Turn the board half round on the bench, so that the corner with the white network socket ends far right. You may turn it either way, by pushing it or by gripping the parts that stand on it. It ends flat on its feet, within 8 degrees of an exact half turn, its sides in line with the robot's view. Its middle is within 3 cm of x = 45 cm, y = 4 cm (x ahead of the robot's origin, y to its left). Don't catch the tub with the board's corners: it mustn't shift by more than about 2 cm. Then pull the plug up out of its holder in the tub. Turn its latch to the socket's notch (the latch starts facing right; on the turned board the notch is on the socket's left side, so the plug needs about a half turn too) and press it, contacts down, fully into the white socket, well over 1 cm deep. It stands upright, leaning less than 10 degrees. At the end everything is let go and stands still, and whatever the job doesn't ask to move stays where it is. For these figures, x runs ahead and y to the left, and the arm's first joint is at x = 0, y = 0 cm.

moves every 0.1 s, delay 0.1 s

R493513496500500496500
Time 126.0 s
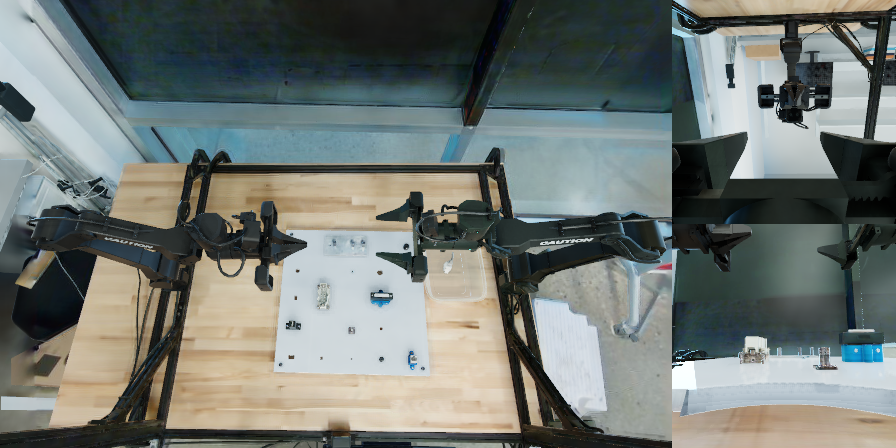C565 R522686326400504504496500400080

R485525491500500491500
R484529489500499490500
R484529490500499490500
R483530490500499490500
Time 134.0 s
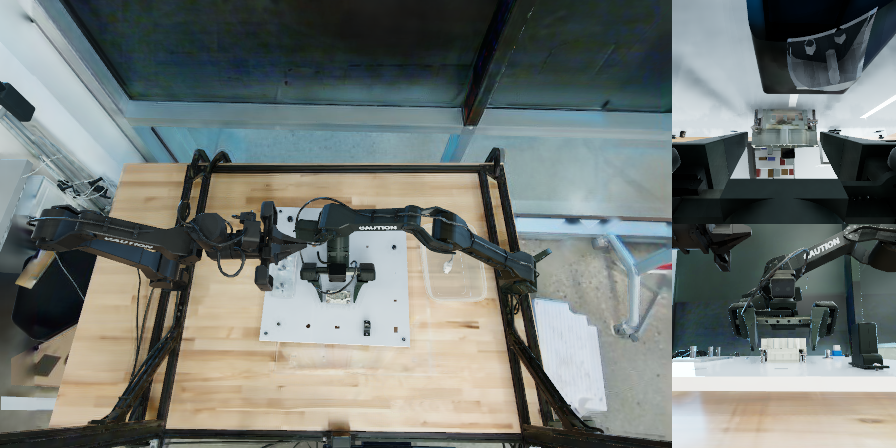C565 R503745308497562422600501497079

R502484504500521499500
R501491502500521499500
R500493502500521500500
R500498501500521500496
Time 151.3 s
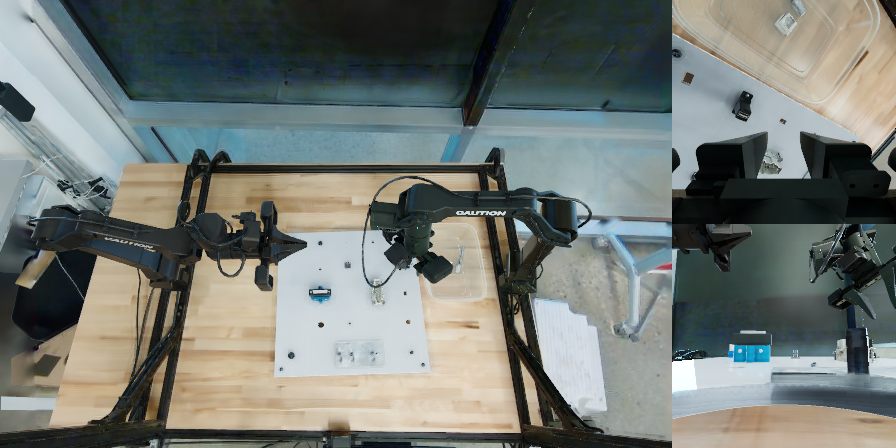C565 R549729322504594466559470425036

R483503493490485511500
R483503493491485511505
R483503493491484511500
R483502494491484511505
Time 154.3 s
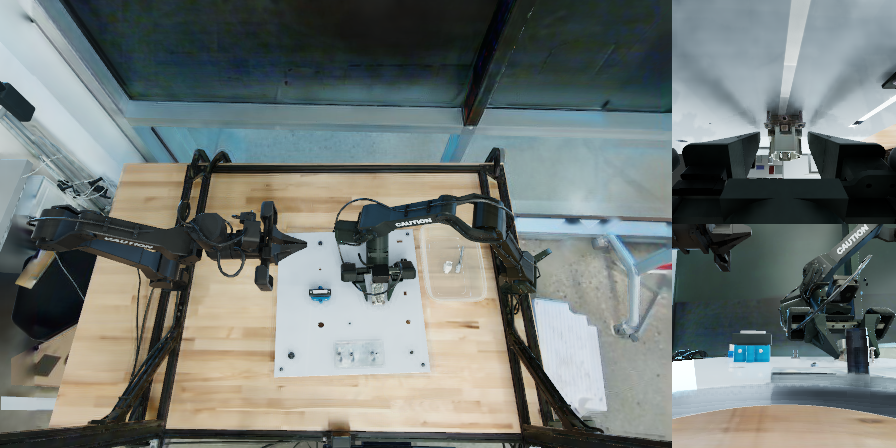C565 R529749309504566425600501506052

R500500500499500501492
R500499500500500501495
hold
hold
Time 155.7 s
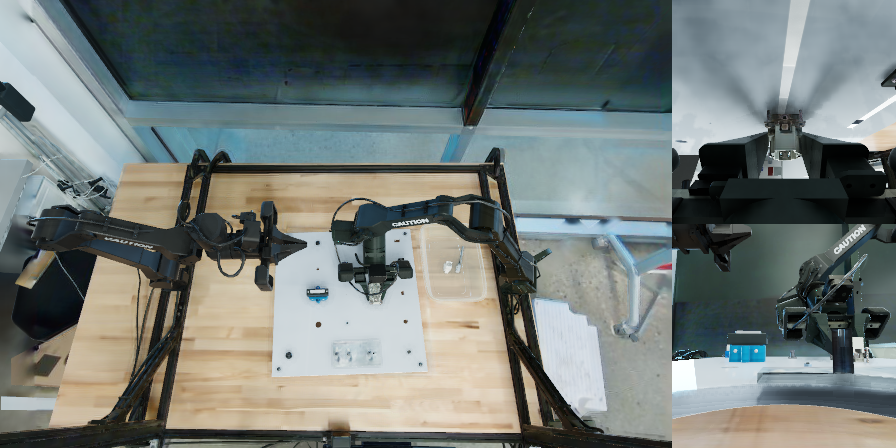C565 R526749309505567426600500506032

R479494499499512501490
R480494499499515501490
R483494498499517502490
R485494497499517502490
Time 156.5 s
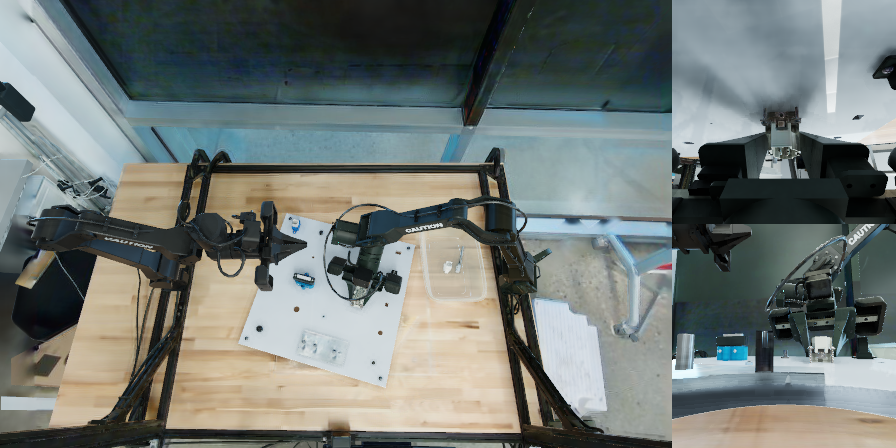C565 R515748307476567430594499467032

R486493496499516502490
R486493496499517502490
R486494496499517501490
R486496496499517501490
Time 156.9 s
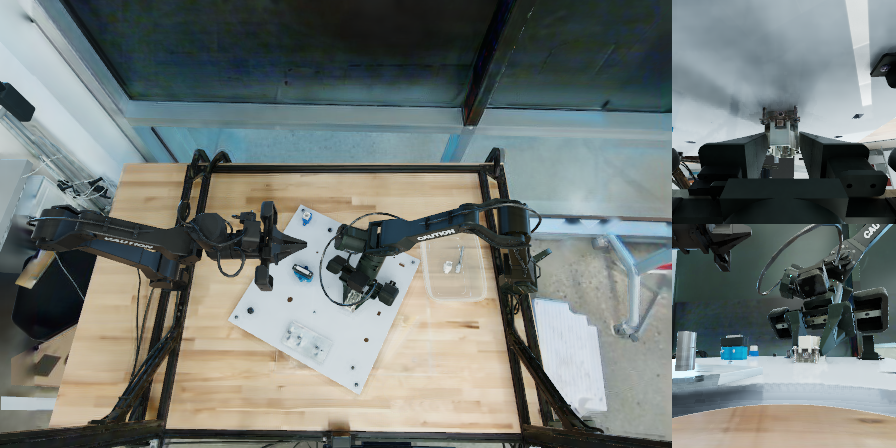C565 R510748304461567437585499447032

R491498499499510501490
R496500500499503502490
R498499502500500501523
R499499500500500501523
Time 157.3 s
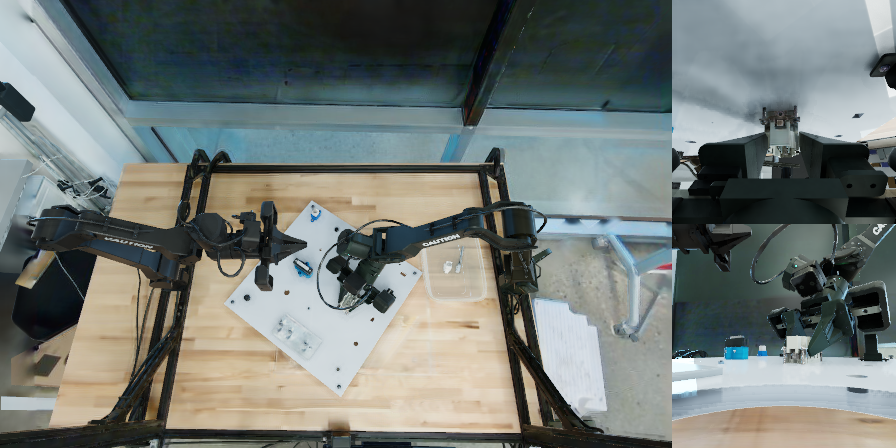C565 R507748303453566442578500437033

R498498501500500501520
hold
hold
hold
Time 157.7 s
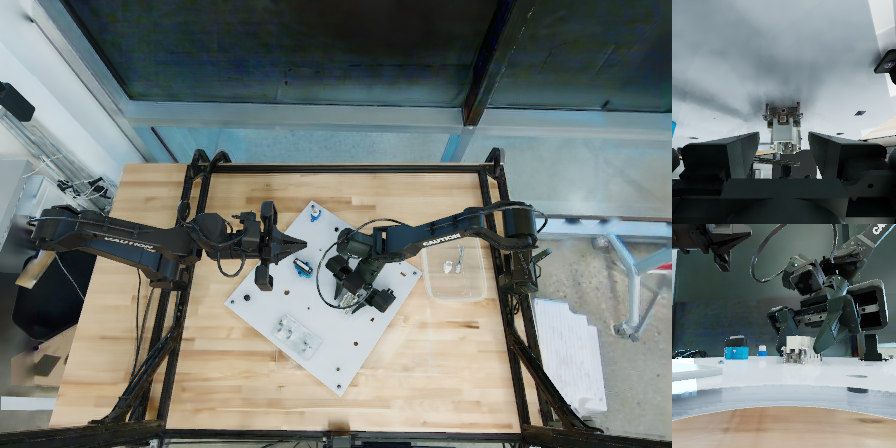C565 R506747304452566442578501437053

hold
R501488502
R503477502
R507469504
R511468506
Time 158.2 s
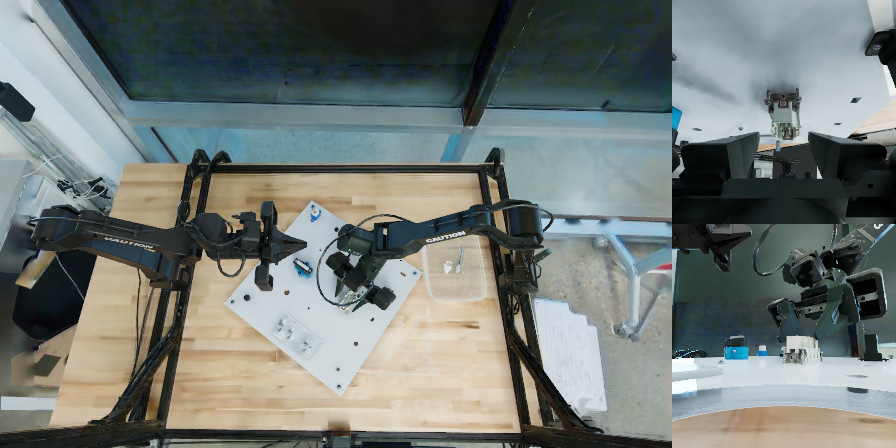C565 R507742304452566442577500437053

R508481504
R502494501
hold
hold
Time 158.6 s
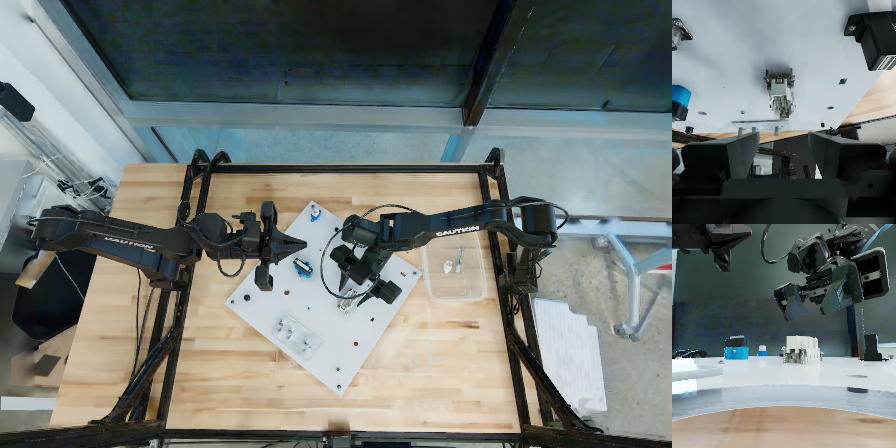C565 R509735306452566442578501437053

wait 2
R514498507503497499493
R528496513505493498493
R533495515507492497500
R536497514507491496493
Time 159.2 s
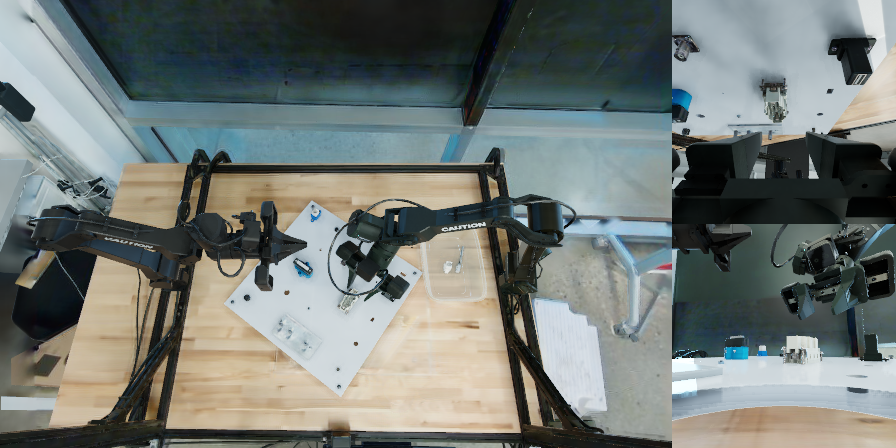C565 R516734309457569442581502442047

R534496514507491497494
R534497515506492497500
R534496515507492497493
R535496515507491497494
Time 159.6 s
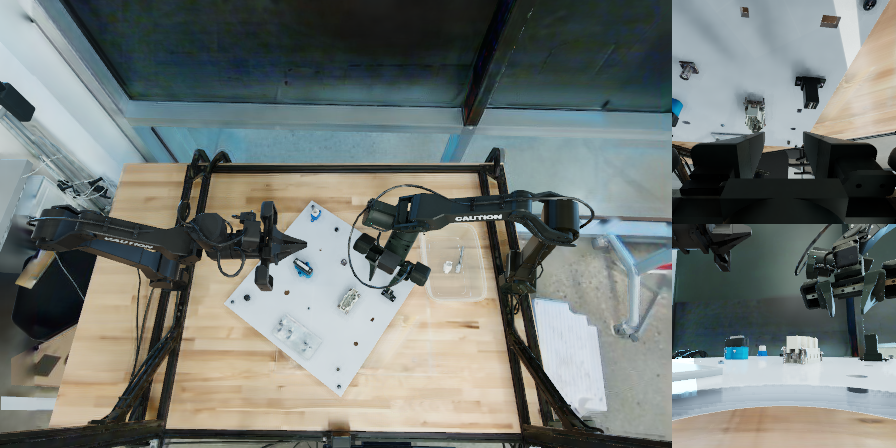C565 R530732315467575444588503452040

R534496515507491497500
R534498515506492497494
R534499516506492497494
R533499515506492498500
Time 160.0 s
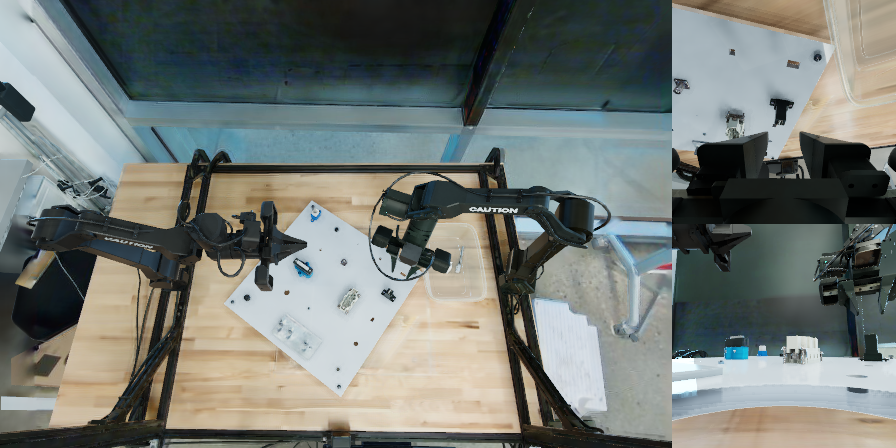C565 R543730321476581447593503463032

R533500515506493498495
R534502516506493498500
R534503516505493497500
R533502517505493497500
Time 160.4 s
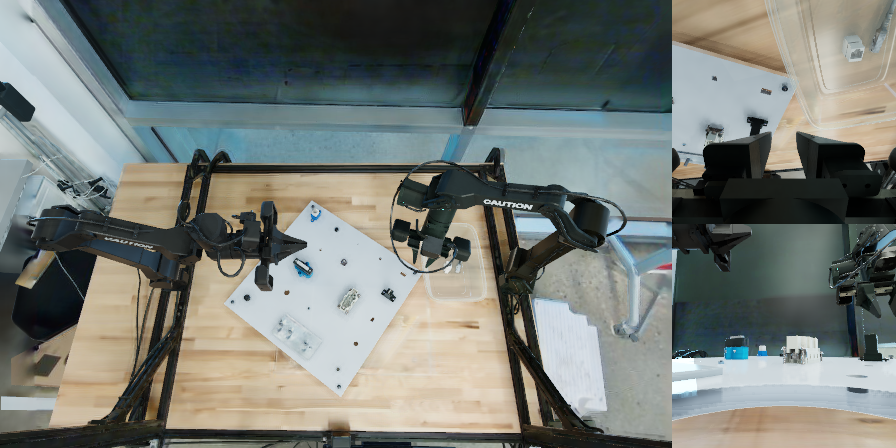C565 R556730327483586452596503473027

R534502517505493497500
R534502517505493498500
R534503516505493498493
R534504515505493498493
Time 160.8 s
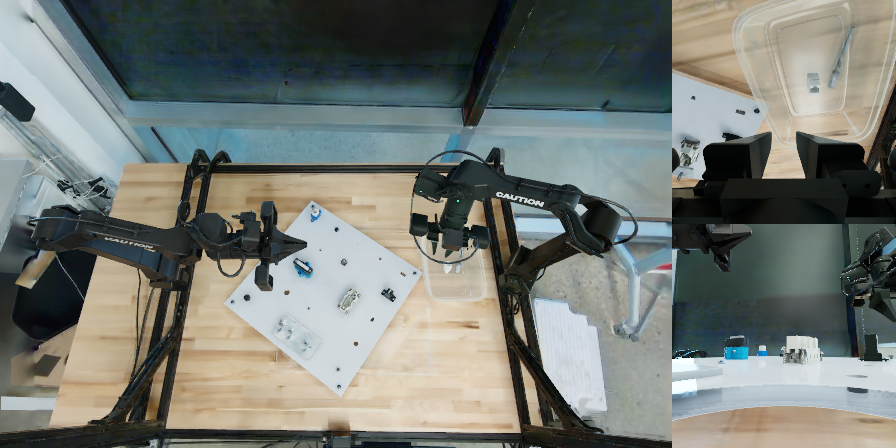C565 R569731334490589456598502482025

R532504515505494498495
R531510511504497498500
R531516508
R522514504
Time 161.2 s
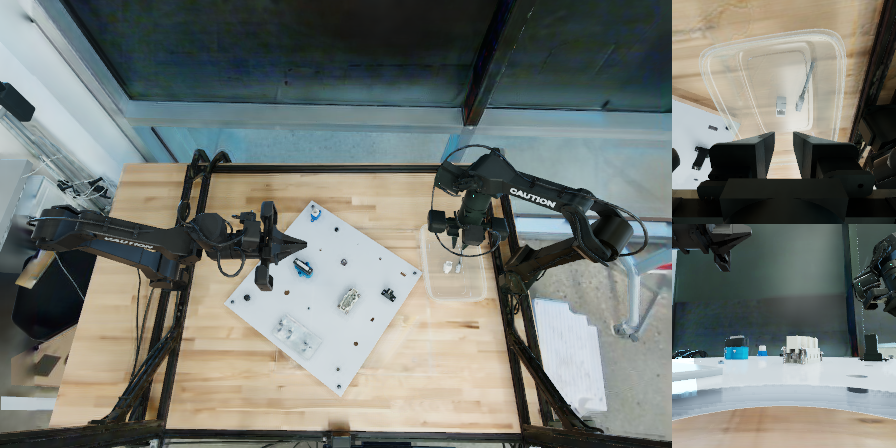C565 R582734339495592461599500489019

R510519501500505499500
R504524498500508500500
R503520497500508499500
R500516498500505500500
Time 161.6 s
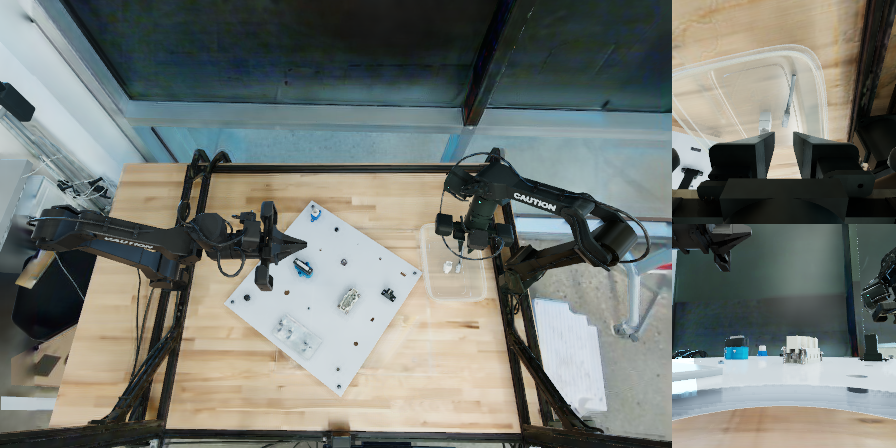C565 R587741340493592462598500482019

R501515496500504500500
R500515497500504500500
R500511498500503500500
R500509498
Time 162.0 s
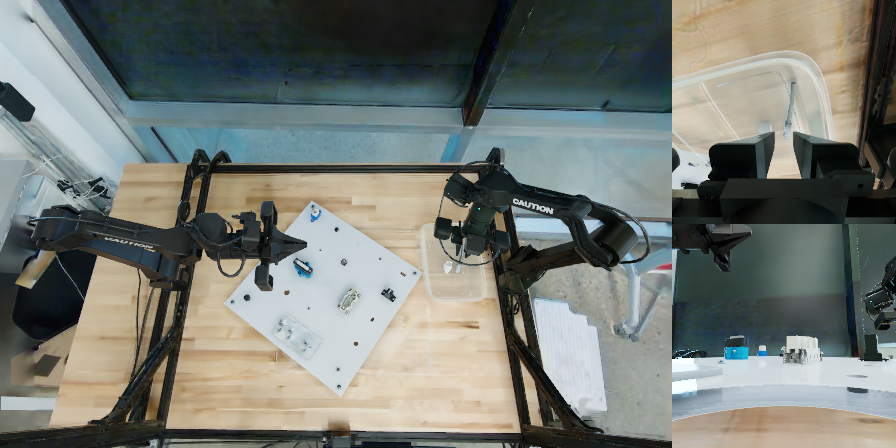C565 R587747339491592463597501477019

R501507497500502500500
R500507498
R500506497
R500506497
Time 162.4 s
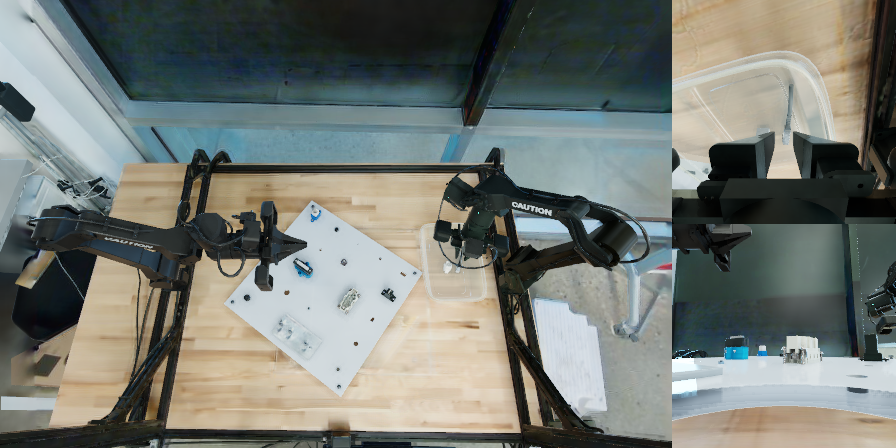C565 R587750338490592463597501475019

R500506498499501500500
R500504499
R500502499
hold
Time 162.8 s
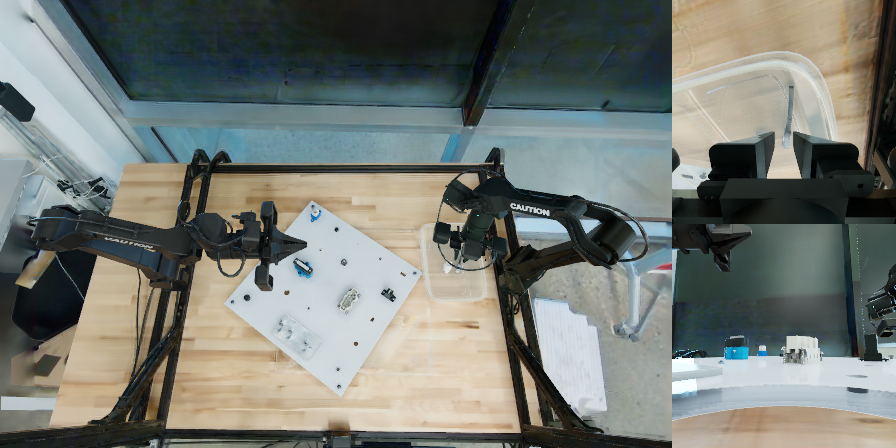C565 R587752337489592463597501474019

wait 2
R500504497
R500507496501501499500
R500505497
R500504498
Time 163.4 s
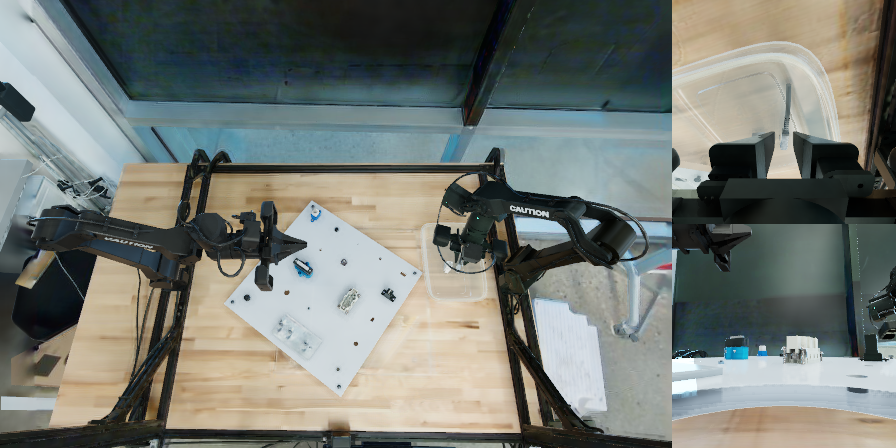C565 R587753336490592463596500473019

R500505498
R500505497
R500504498
R500504497
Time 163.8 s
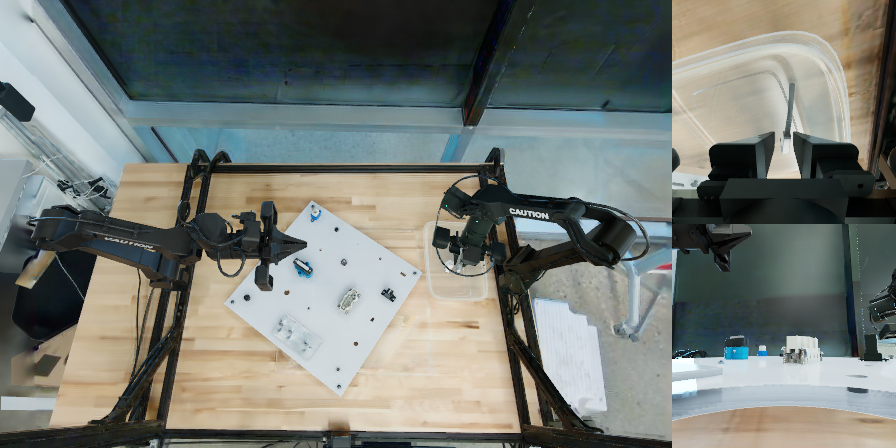C565 R587755335490592463596500473019

R500503498
R499503499
R500502498
R501501499
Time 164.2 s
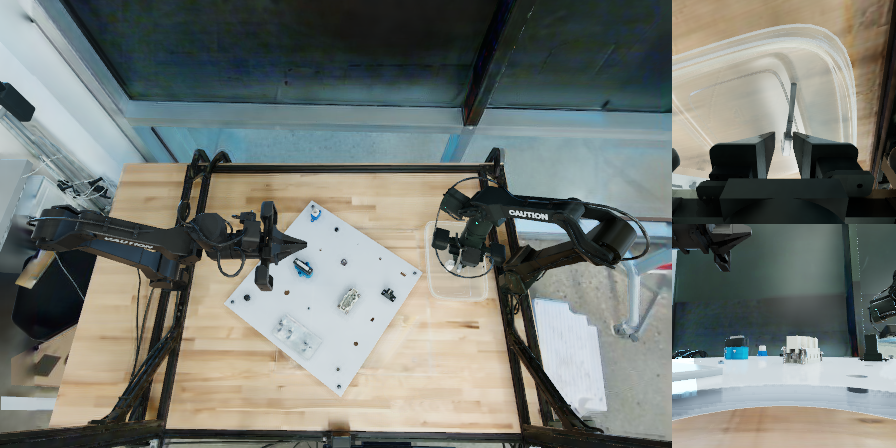C565 R587756334490593464596500473018

R502501499499500500482
R502501499499500500482
R501501499499500500492
R500500500500500500493
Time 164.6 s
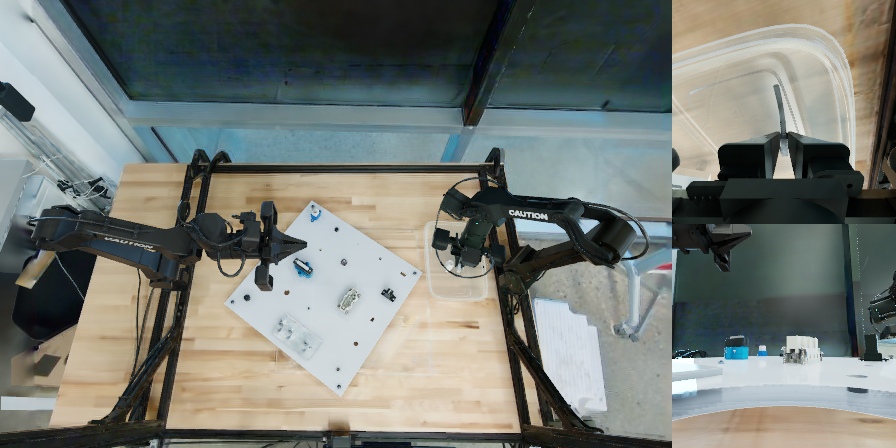C565 R587756334489592463596500473008

R500500500500500500493
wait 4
R500499500
R500496500500499499493
R499494502
R499493504
